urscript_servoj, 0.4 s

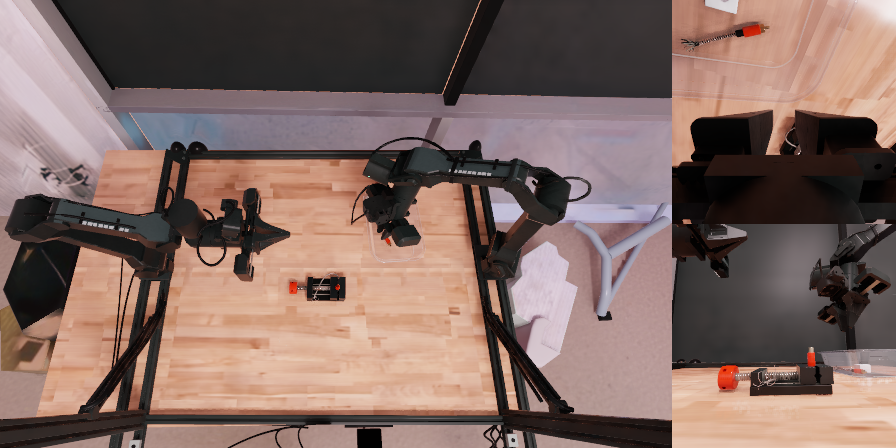R joints -24 95 69 -59 -23 -41, 310 -65 115, 23 33 -92, -33 91 24, 19. Camera 468 313 1031, -4 -40 -92, -100 1 4
servoj([-0.4223, 1.6652, 1.2046, -1.0261, -0.4089, -0.7101])
rq_move(195)

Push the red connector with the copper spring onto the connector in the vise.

servoj([-0.4262, 1.7574, 1.2962, -1.1496, -0.3150, -0.1187])
rq_move(191)
